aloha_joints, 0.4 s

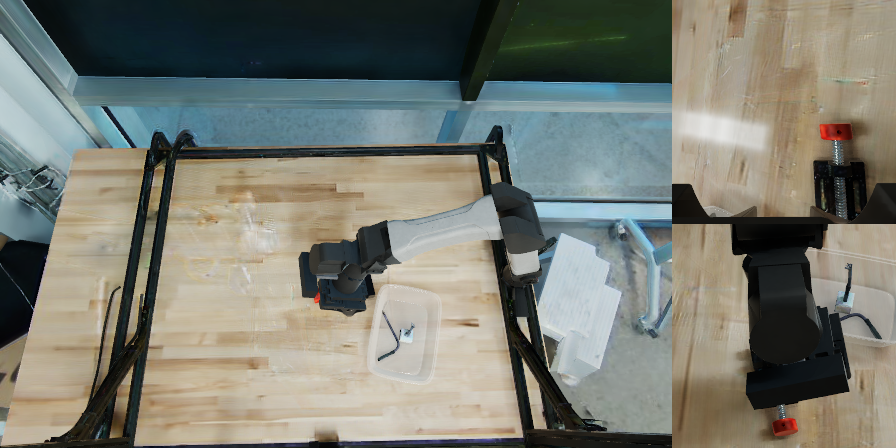R joints 5 113 88 -44 -14 3, 410 80 83, 33 27 -91, 12 -96 -24, 46. Camera 446 319 1074, -1 -40 -92, -100 1 0
[0.091, 1.969, 1.544, -0.775, -0.237, 0.054, 0.62]

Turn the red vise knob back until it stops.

[-0.103, 2.036, 1.513, -0.510, -0.554, -0.015, 0.71]
